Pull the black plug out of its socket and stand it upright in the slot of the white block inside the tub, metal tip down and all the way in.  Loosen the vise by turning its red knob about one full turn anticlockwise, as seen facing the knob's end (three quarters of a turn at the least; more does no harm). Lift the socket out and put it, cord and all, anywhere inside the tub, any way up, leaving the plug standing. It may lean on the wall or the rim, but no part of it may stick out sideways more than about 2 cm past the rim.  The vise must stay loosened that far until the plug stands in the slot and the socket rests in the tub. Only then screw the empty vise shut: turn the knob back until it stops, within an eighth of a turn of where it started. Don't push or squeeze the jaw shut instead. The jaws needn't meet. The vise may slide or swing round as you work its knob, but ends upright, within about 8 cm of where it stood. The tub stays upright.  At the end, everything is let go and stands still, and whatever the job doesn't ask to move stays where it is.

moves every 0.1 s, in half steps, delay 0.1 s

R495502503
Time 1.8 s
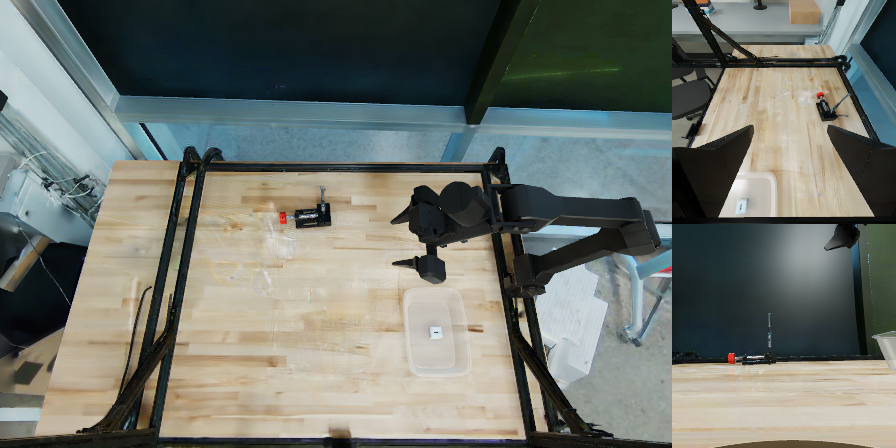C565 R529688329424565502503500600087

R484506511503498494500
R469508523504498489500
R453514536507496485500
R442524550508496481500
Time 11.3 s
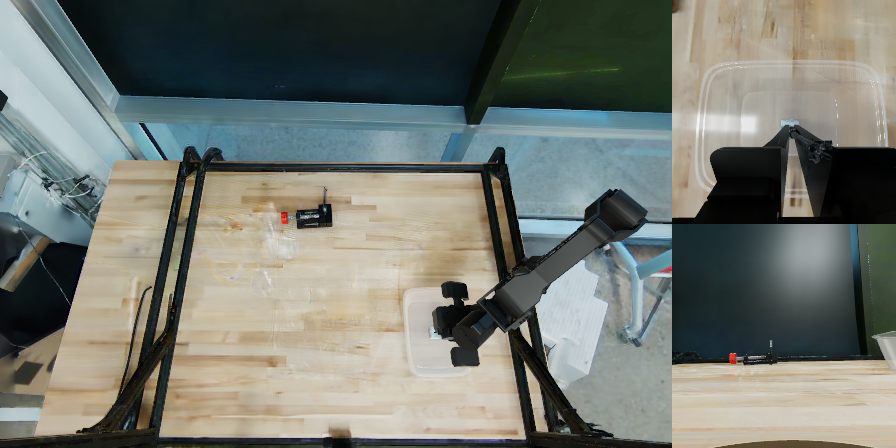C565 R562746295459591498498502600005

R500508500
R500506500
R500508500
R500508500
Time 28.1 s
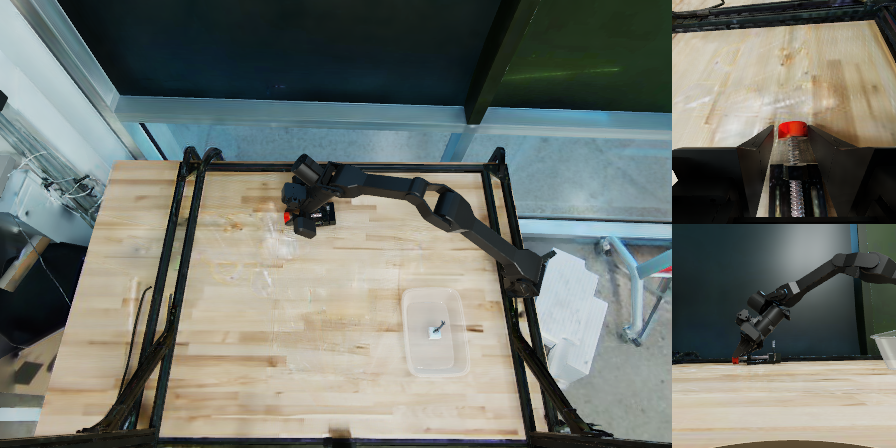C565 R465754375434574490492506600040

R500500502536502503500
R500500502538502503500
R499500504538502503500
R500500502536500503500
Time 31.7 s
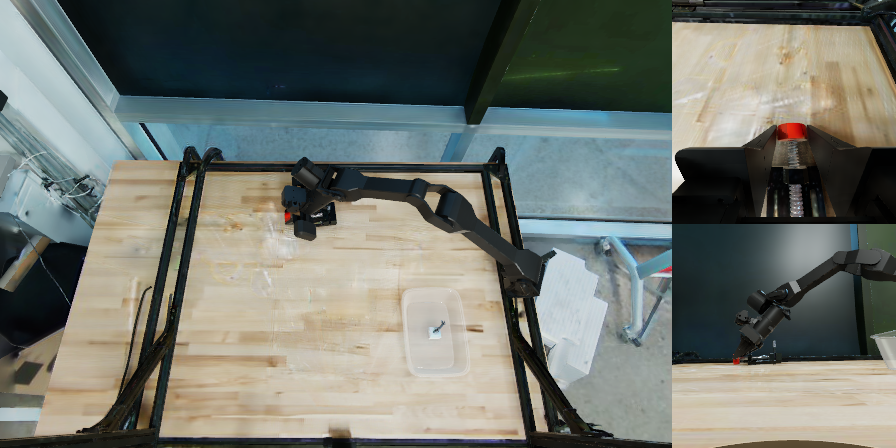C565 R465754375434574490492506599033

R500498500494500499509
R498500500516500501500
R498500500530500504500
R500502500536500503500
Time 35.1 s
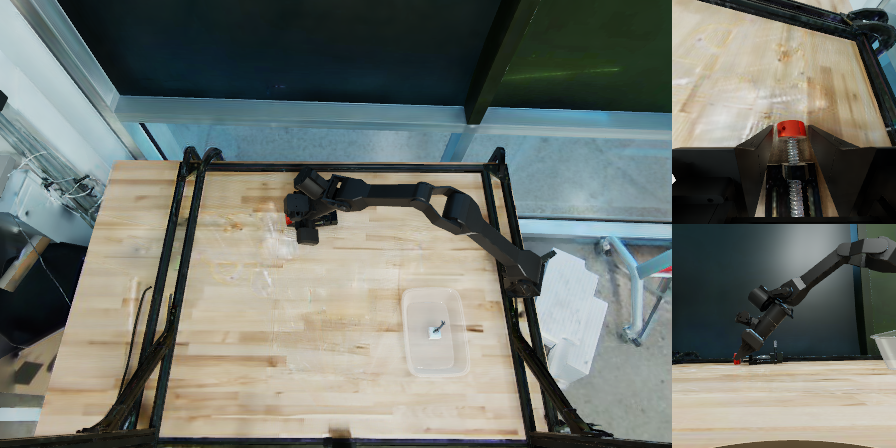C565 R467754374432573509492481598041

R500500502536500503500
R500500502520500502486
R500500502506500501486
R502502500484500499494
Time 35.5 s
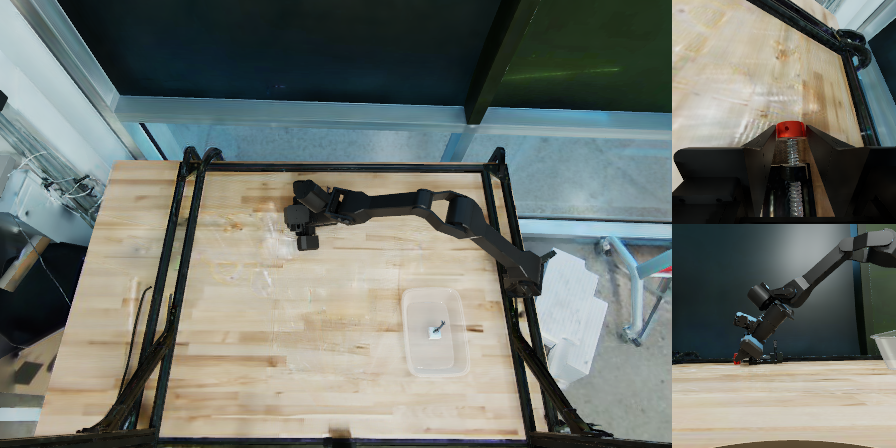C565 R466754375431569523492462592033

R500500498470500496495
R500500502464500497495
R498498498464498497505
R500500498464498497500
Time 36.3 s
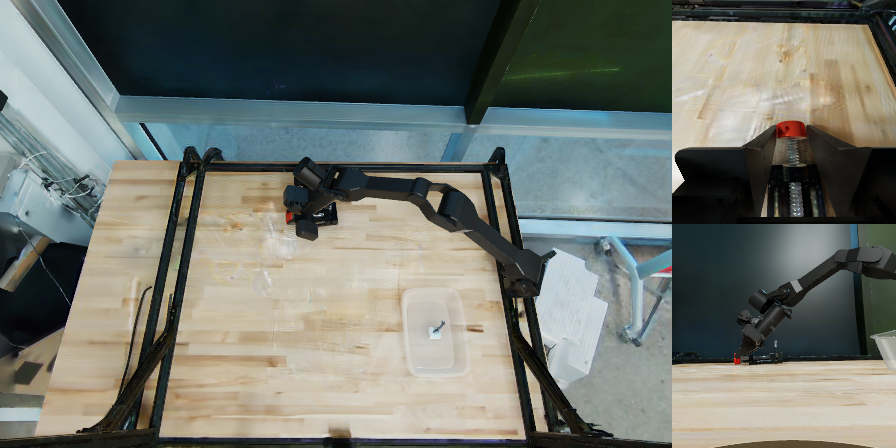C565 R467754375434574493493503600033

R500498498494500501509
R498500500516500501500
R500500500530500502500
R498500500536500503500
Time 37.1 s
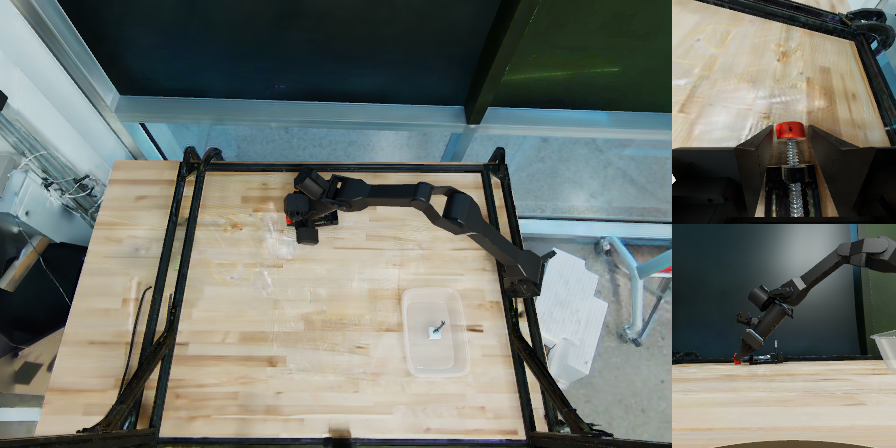C565 R467754375432573509493481598041

R500502502536500503500
R500500502522502502486
R500500500506500499486
R502502500484500499494
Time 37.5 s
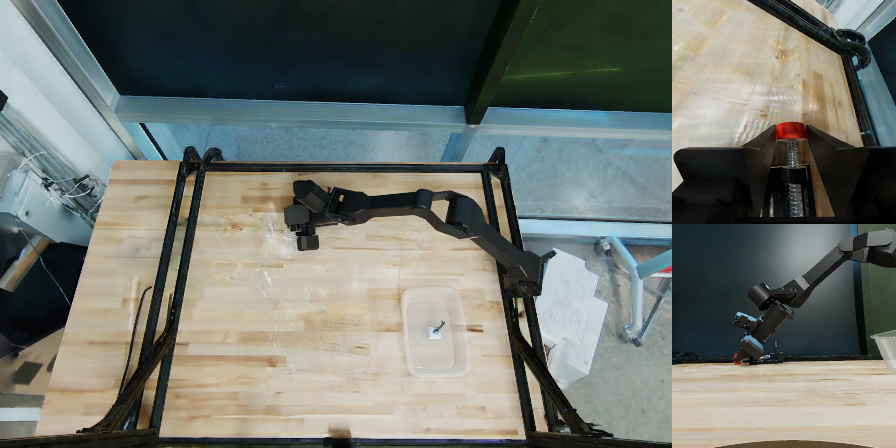C565 R466754375431569523492462592033

R500498500472500499495
R500498500464500497495
R498498498464498497495
R498498498464498497505
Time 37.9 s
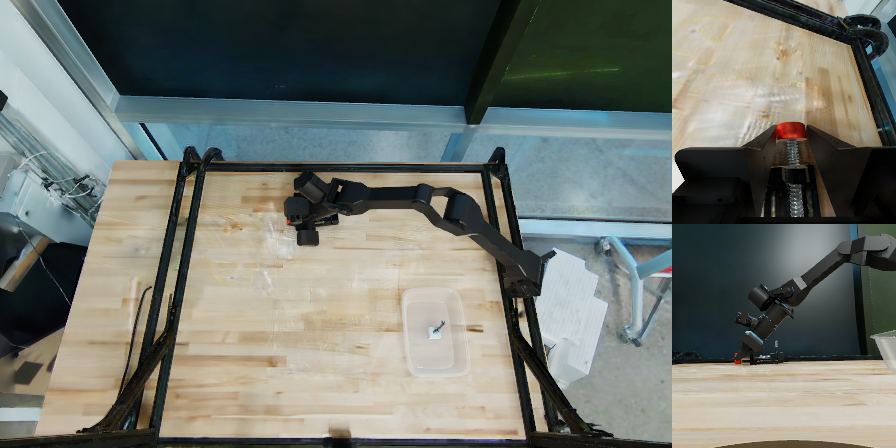C565 R467754375432573509492481598033

R498498498464500497500
R498498498464500497500
R500500498464500497500
R498500498478498500514
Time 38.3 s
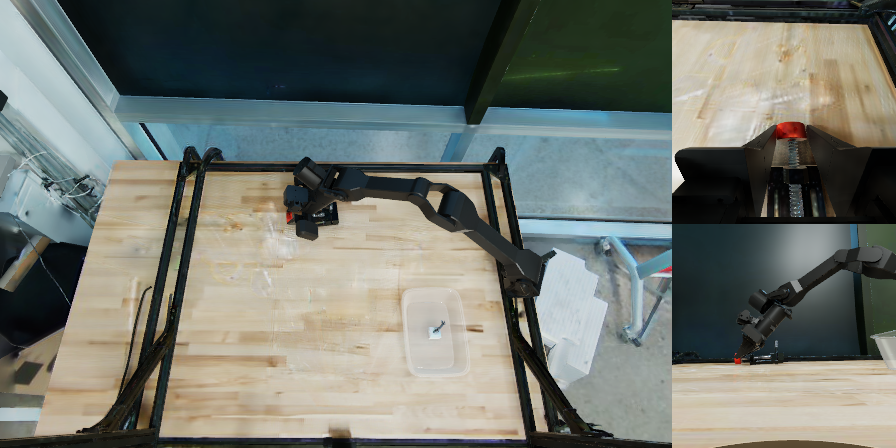C565 R467754375434575493493503600033

R498498500494500501509
R502492498
R510490502
R519464506
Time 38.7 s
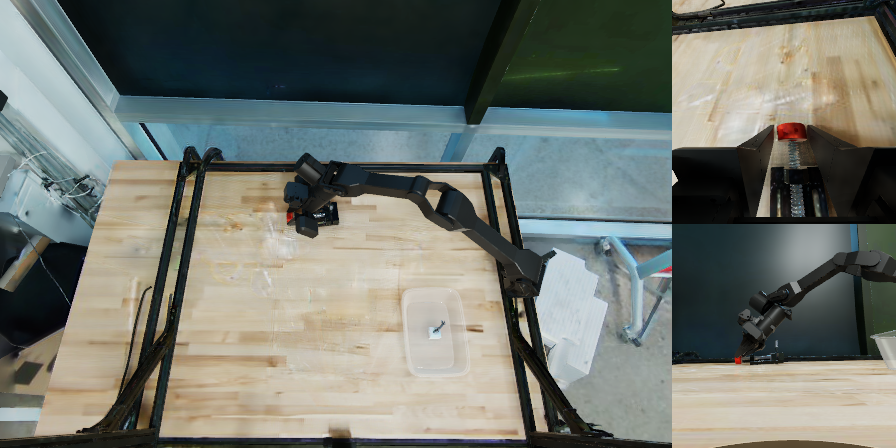C565 R467753375434574486493512599040

R526442505
R528416505
R528402505
R528396505
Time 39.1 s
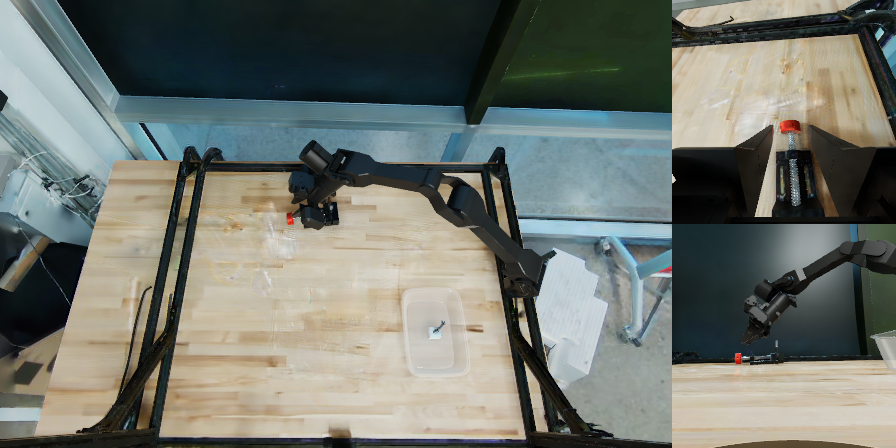C565 R472740376434574486493512599041

R526396505
R514438501
R506478501
hold
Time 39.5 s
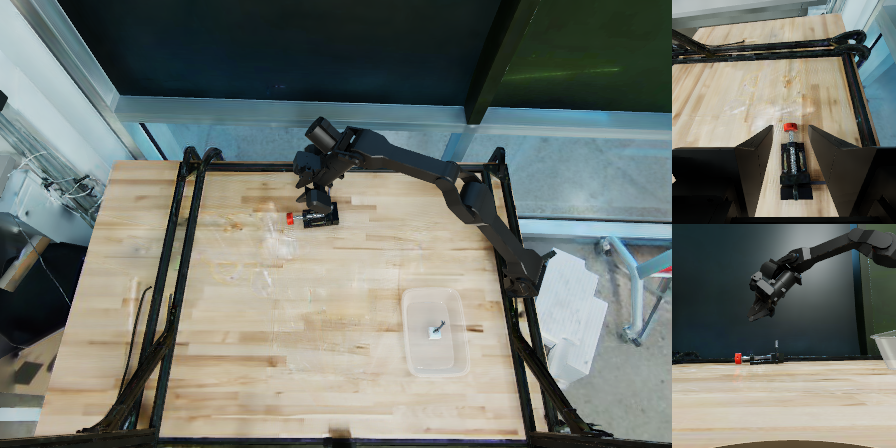C565 R475723377433573487493512599041

R500504500
hold
hold
R520520502505500487500
R573558503516498458500
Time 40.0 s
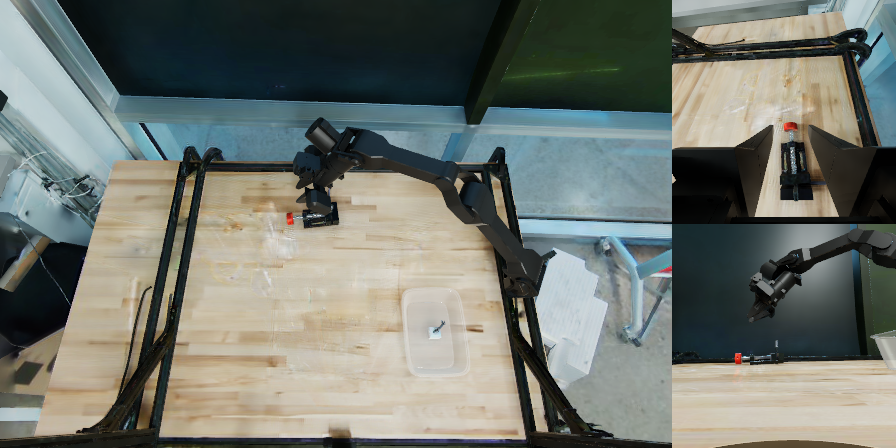C565 R476724377434574486493512599041

R618578502526492436500
R612562500523490441500
R555526500511492472500
R512504500503498494500
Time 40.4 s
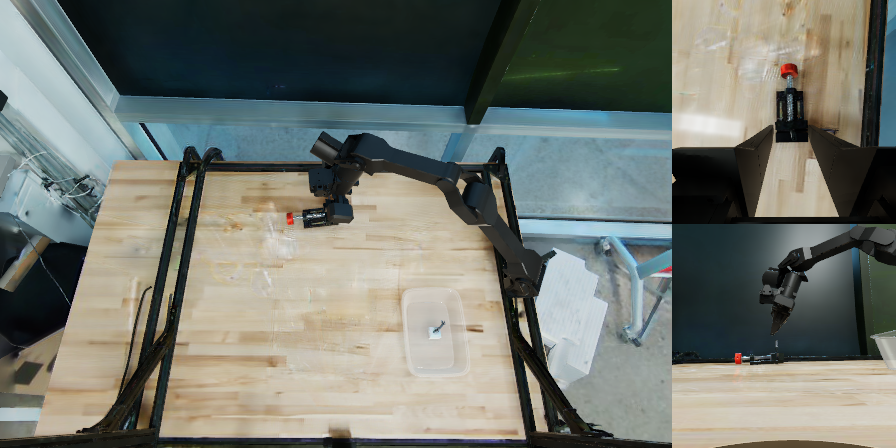C565 R494736377465593495490501599041

hold
hold
hold
hold
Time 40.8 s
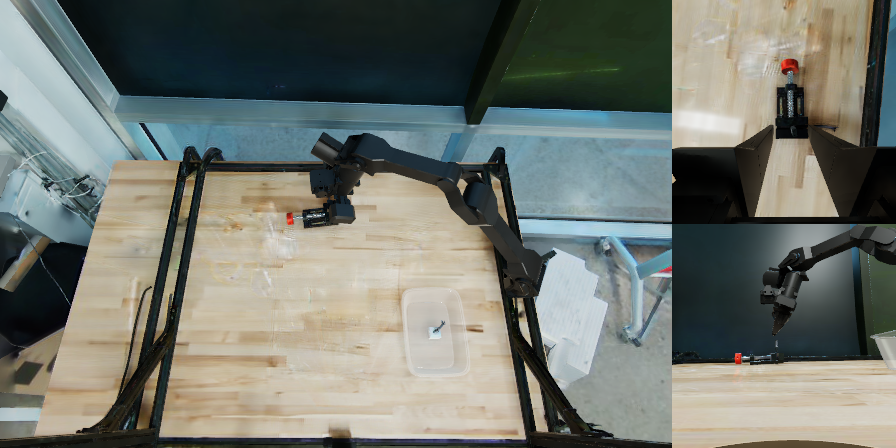C565 R495736377465594496489501599041

R502506502500498500477
R502516502500496500477
R505524505500496500489
R505526505500494500509
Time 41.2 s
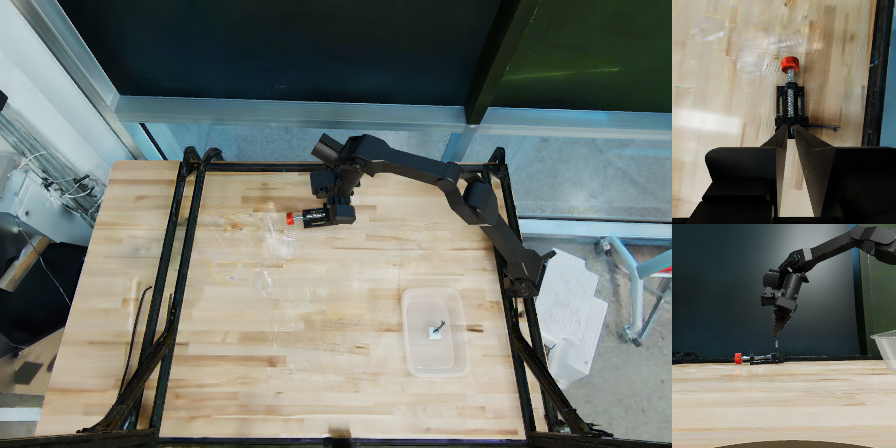C565 R495738377465594495488500599015

R505522505
R502520502
R502522502500498500500
R502516502
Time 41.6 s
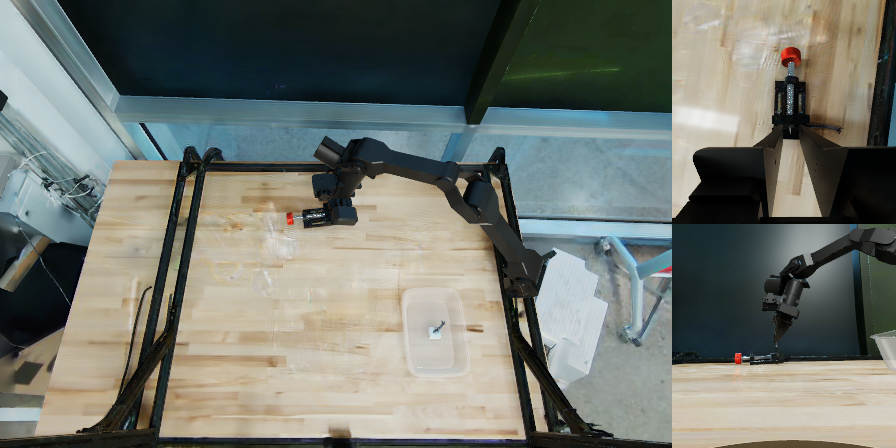C565 R496742378465594495486500599019

R500510500
R500502500500500500481
R500500500500500500481
R500502500500500500494
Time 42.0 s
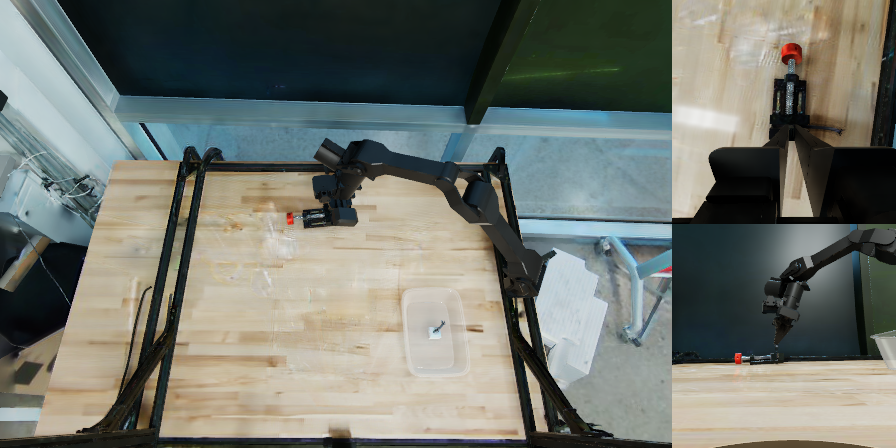C565 R496744378465594495485500599006

R500502500500500500495
R500500500500500500495
R500494500
R500488500
R498466500
R500450498
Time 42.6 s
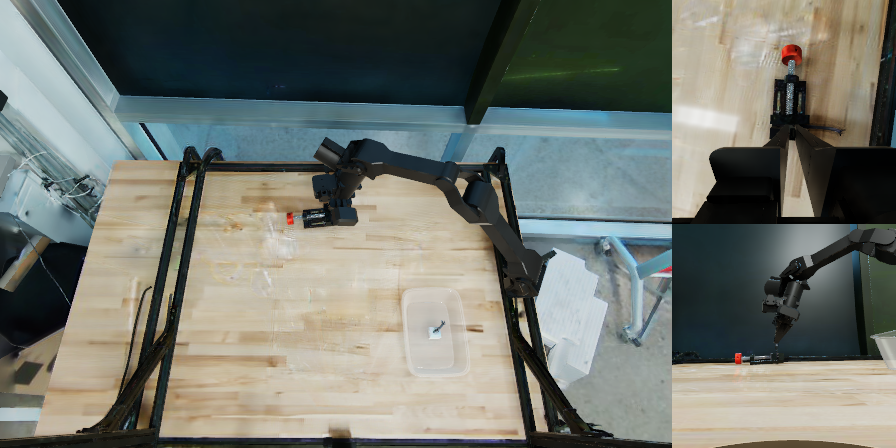C565 R496742378466594494485500599005

R502450500
R500456500
R500478500
R500492500
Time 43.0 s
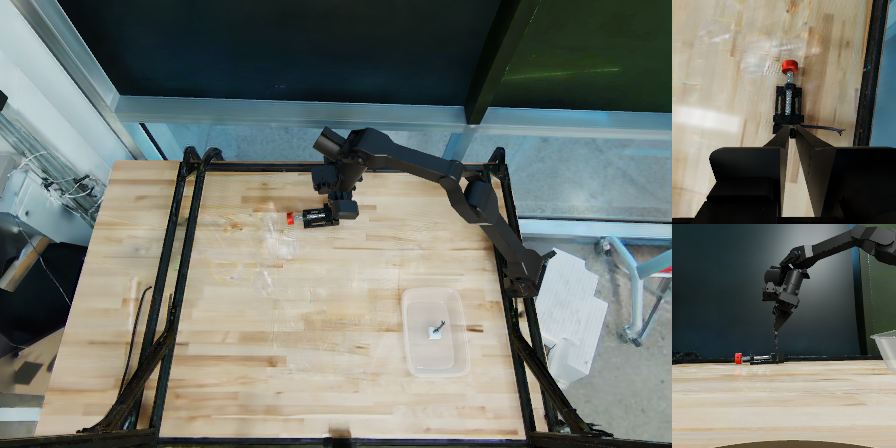C565 R496733378465594495485500599005

hold
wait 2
R500500490
R496494455498498498495
R494490409495498495495
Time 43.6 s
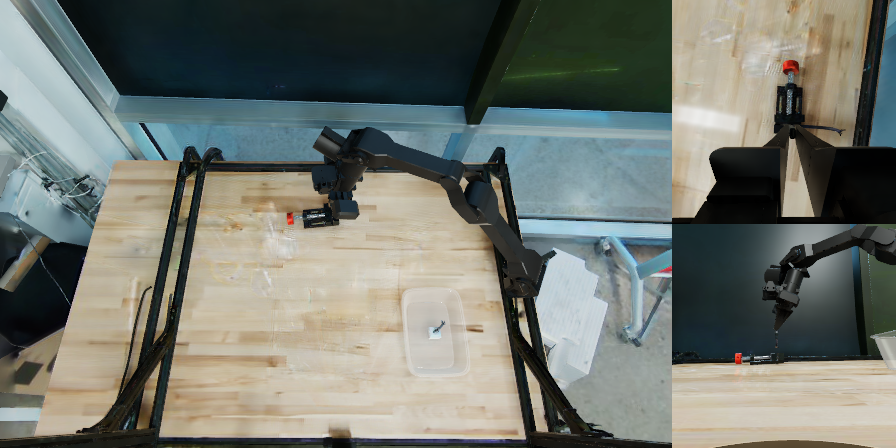C565 R496733377465594495485500599005

R501484364495498493495
R515482332496498491495
R534482309496498489495
R555484301496498487495
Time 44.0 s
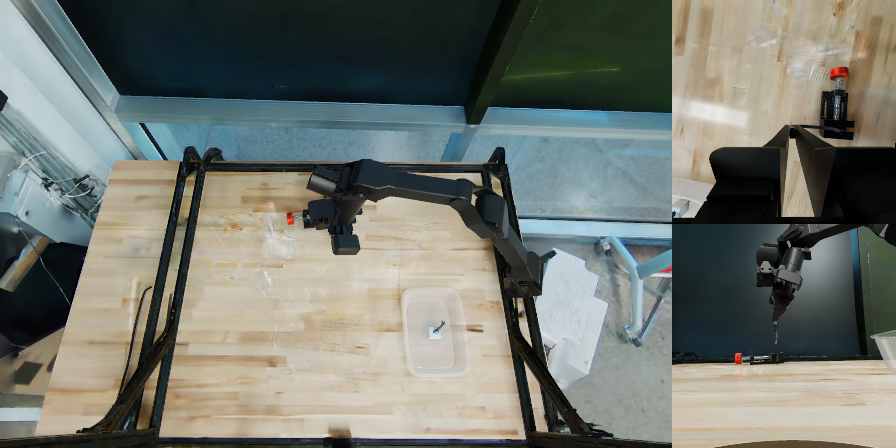C565 R497730352470595491484504599005

R580488301496500487495
R602492314498500489495
R619496333502498490495
R626500361503500493495
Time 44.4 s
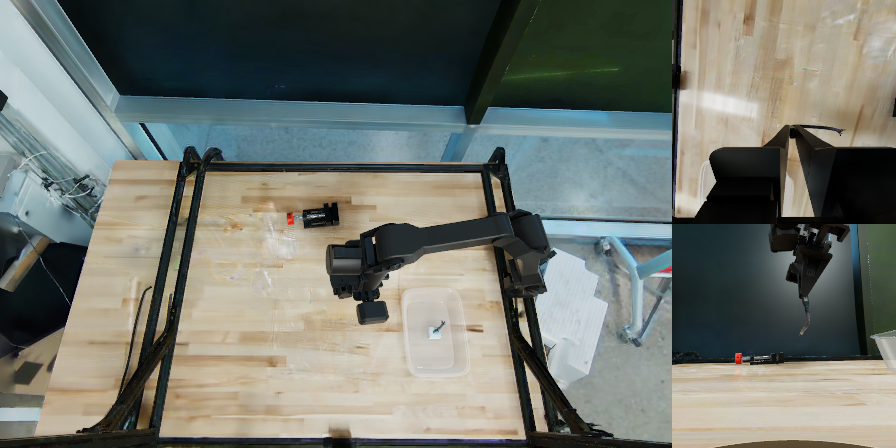C565 R515727308479597489483507598005

R626504389503500493495
R617508416
R600510441503500496495
R576508463
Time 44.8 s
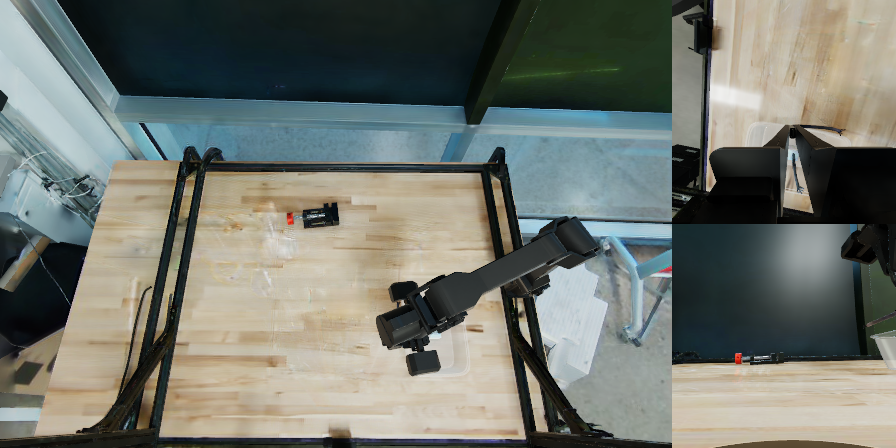C565 R539728287484598492483505598005

R544506480
R518502493
hold
hold
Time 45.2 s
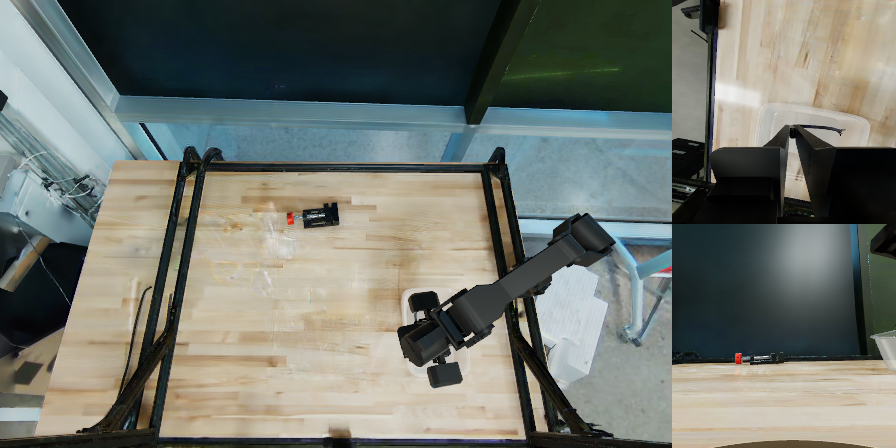C565 R547728283484598493483505598005

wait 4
R500510500
R500520500
R500528500
R502532500
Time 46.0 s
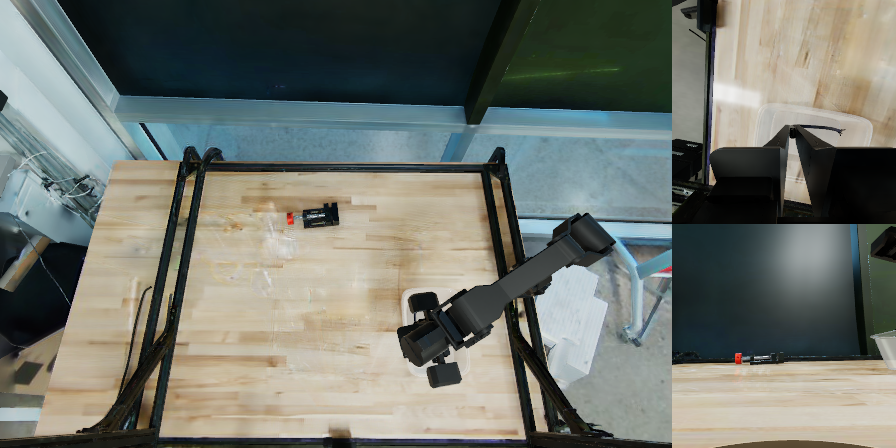C565 R547731284484598493483505598005

R500530500
R500530500
R502520498
R502522500
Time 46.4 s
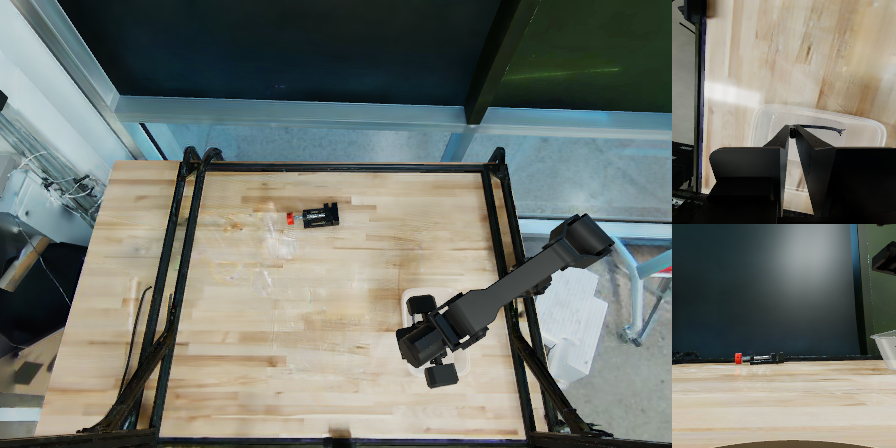C565 R547736284484598493483505598005

R500524500
R502532500
R502528498
R500528500
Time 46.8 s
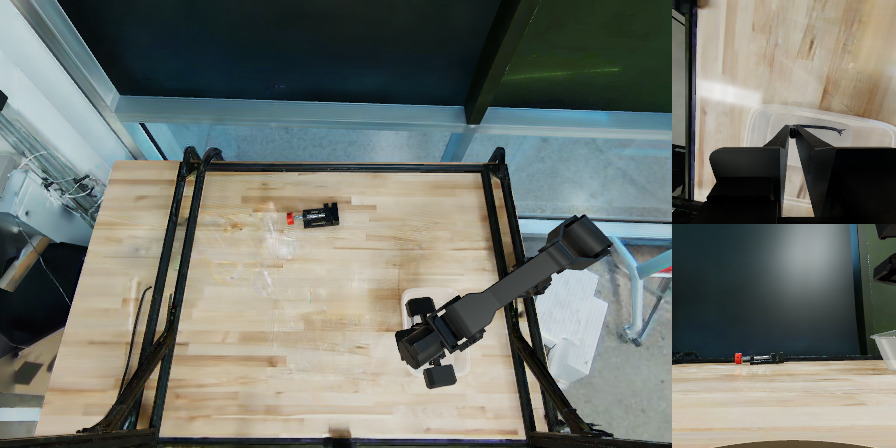C565 R547741284484598493483505598005

R500526500
R500518500
R500508500
hold
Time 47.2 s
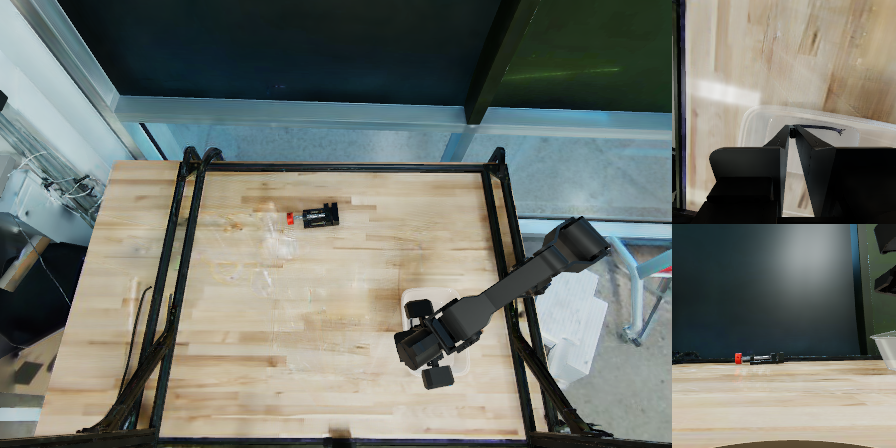C565 R547745284484598493483505598005

R502502500500500498515
R502502500500500498515
R500502500500500500513
hold
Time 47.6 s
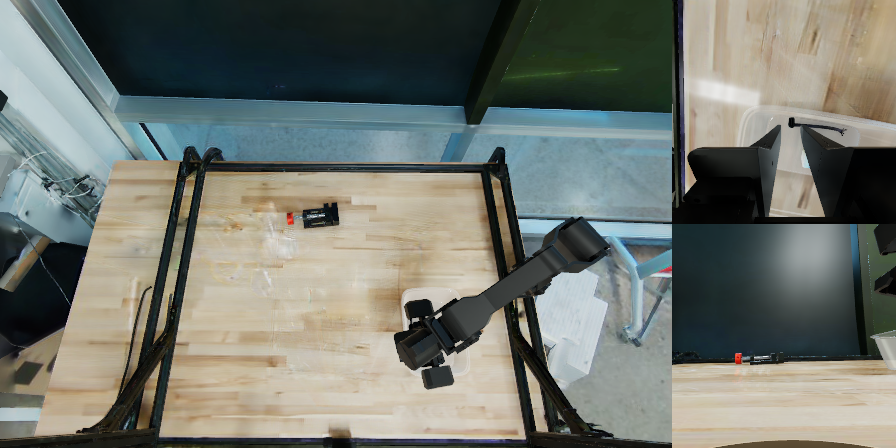C565 R548746284484598493483504598022

hold
hold
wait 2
R502490500
R504478501
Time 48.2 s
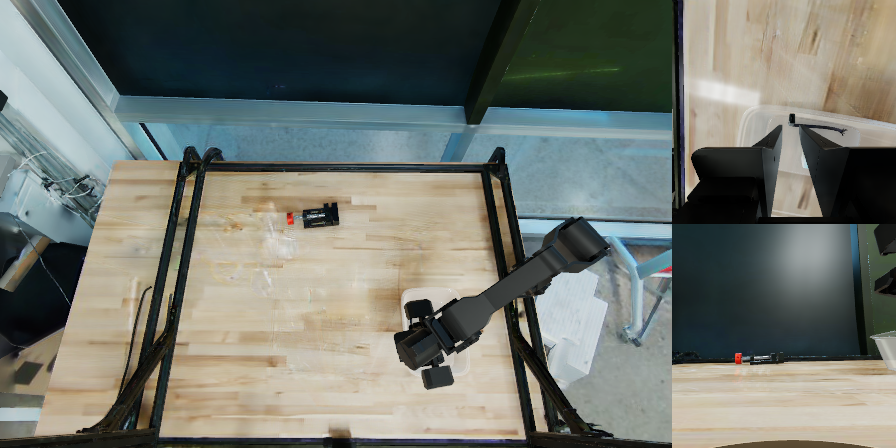C565 R548746284484598493483504598020

R504448501500500500522
R506426501500500500522
R504448501500500500511
R502484500
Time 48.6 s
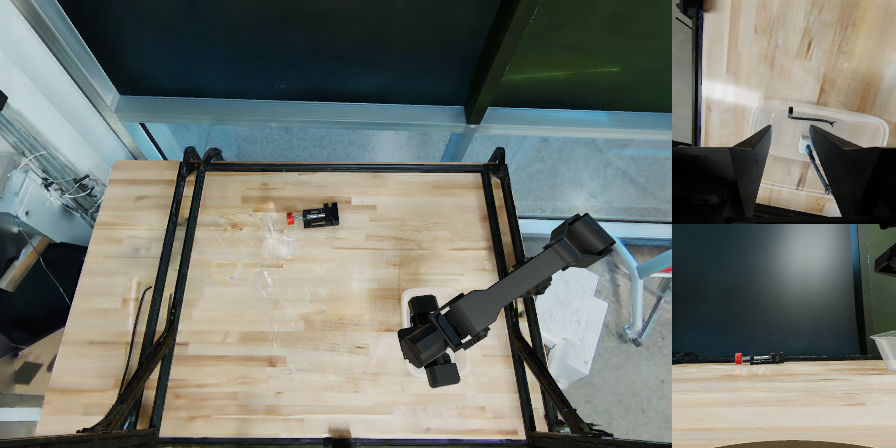C565 R549736284484599493483504598044

hold
hold
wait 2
R490498500
R465498504495500503500
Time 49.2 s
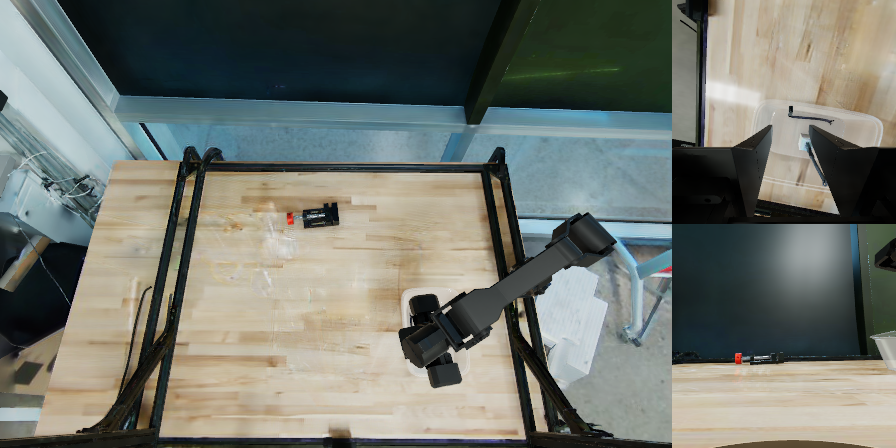C565 R548735284484599493483504598043

R425498510491502504500
R388498524486504508500
R355500544484506511500
R332506570483506517500
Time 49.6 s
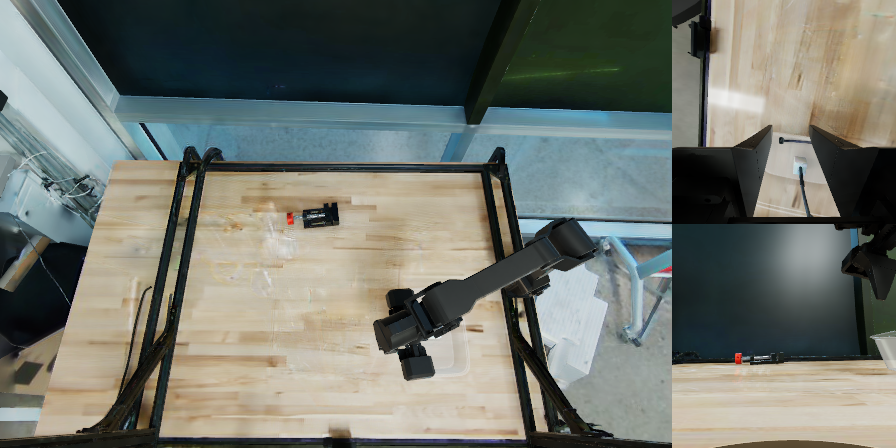C565 R531734287480597487485510598043

R320510603484506521500
R320516637485506524500
R330522672489506528500
R352526696494504531500
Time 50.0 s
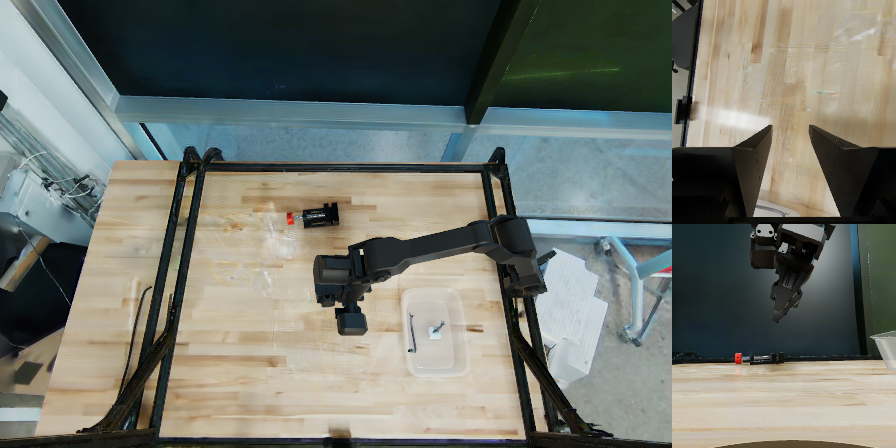C565 R500737306468592479488518598043

R380532709498504532500
R412532711502506531500
R441532698505506527500
R466528671508504524500
